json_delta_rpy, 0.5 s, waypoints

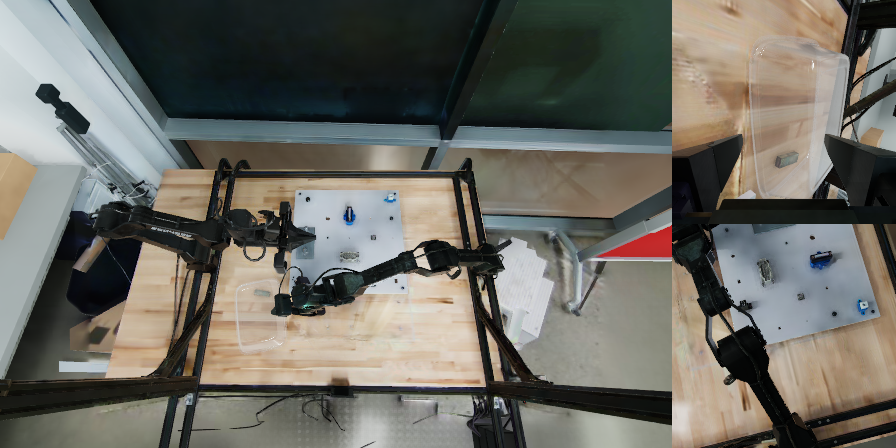R 636 164 53, 76 16 -62, 61 13 78, 79. Camera 470 319 1041, 1 -42 -91, -100 -2 -1

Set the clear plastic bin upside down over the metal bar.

{"arm": {"position": {"x": -68.2, "y": 12.8, "z": 38.7}, "rotation": {"roll": 0.2, "pitch": -1.4, "yaw": 0.0}, "grip": 1.00}}
